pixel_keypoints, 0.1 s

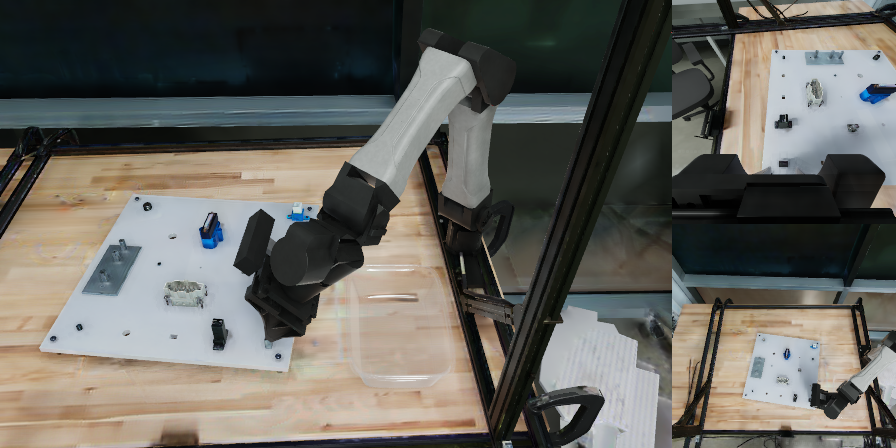R -88 150 820, -70 49 52, 10 -65 75, 37. Camera 727, 0 -75 -66

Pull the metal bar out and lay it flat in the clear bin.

R492614516435686519441644514
